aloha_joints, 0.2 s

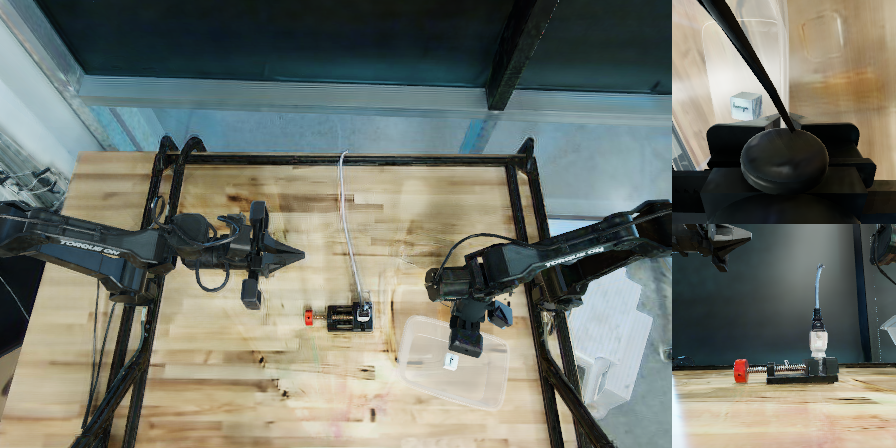R joints 8 77 40 -43 -20 -155, 222 91 63, 11 37 -92, -24 -89 -39, 2. Camera 472 299 1040, 1 -42 -91, -100 -2 0
[0.135, 1.344, 0.694, -0.754, -0.356, -2.711, 0.03]

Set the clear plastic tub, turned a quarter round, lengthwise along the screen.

[0.261, 1.433, 0.768, -0.737, -0.355, -2.704, 0.00]
